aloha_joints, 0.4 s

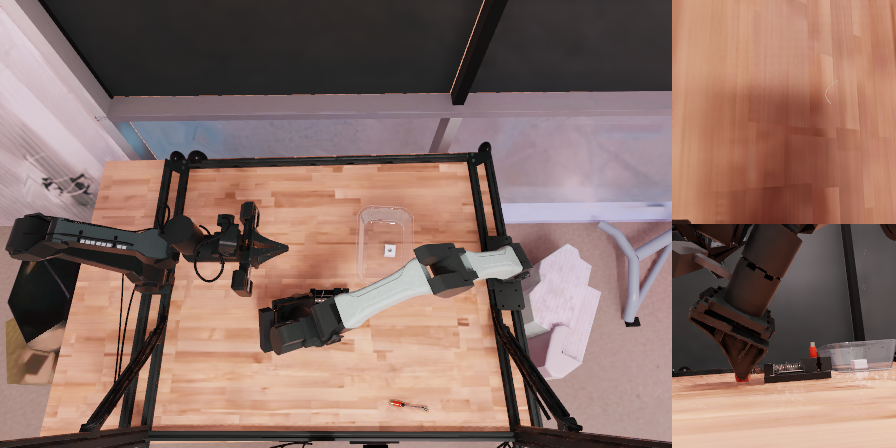R joints 19 143 117 -37 38 -1, 536 73 26, 53 -47 -70, 0 -83 56, 29. Camera 441 312 1067, 0 -40 -92, -100 1 0
[0.332, 2.504, 2.033, -0.642, 0.669, -0.010, 0.40]

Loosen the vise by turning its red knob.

[0.250, 2.406, 1.934, -0.594, 0.343, 0.057, 0.23]
